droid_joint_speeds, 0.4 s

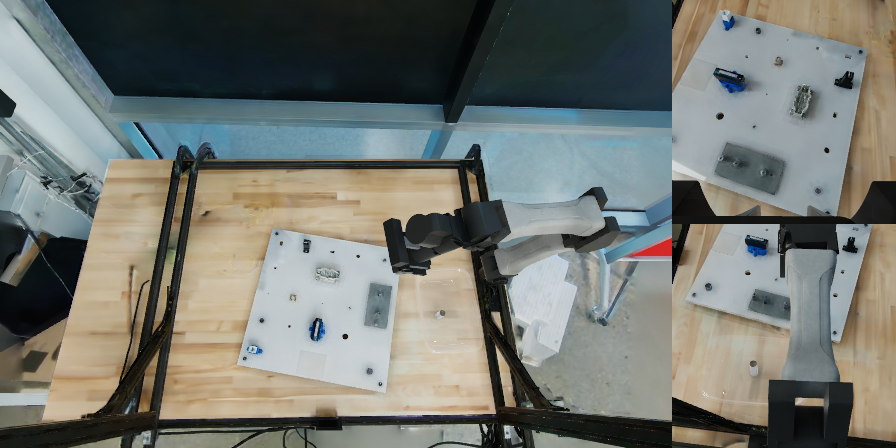R joints 5 72 73 -54 0 -2, 293 24 207, 61 5 -79, 12 -99 2, 40. Camera 460 293 1065, -2 -40 -92, -100 1 2

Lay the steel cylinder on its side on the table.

[0.29, 0.09, 0.04, -0.37, 0.00, 0.00, 0.46]
